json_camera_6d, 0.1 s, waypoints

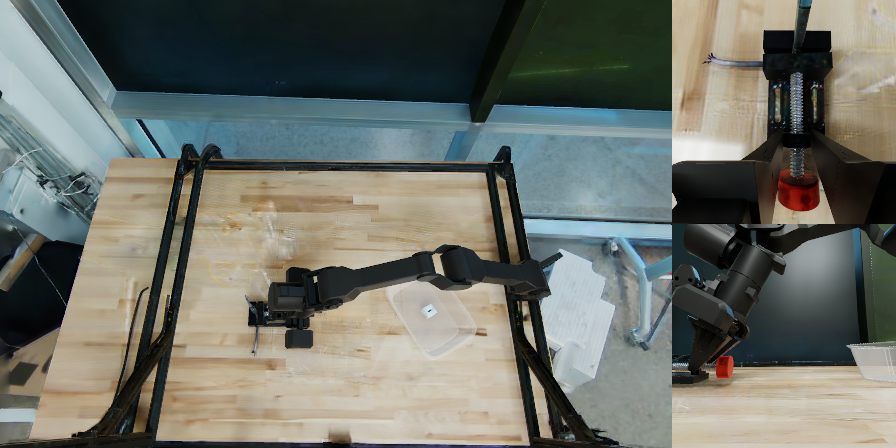R -118 222 1009, -46 39 80, -4 -91 42, 20. Camera 1038, 0 -42 -91
{"arm": {"position": [-0.118, 0.222, 1.009], "rotation": [-0.886, -0.163, -0.434, -0.038, -0.907, 0.419], "gripper": 0.020}}

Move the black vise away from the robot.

{"arm": {"position": [-0.118, 0.224, 1.013], "rotation": [-0.886, -0.164, -0.434, -0.037, -0.908, 0.418], "gripper": 0.000}}
